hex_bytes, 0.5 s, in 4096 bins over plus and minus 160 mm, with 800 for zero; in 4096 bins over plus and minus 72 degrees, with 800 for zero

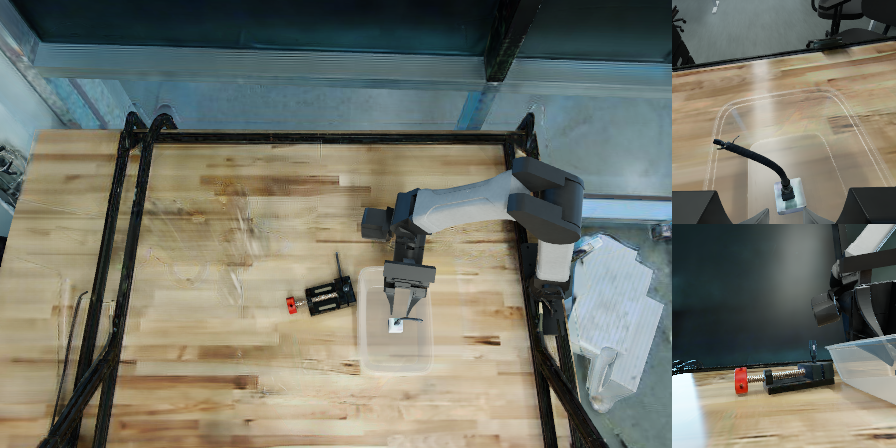R 140 1044 239, -11 50 -86, -99 4 15, 29. Camera 1083, 1 93 38, 100 -1 0

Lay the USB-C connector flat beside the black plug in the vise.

80A8037FF8008007FB9D0
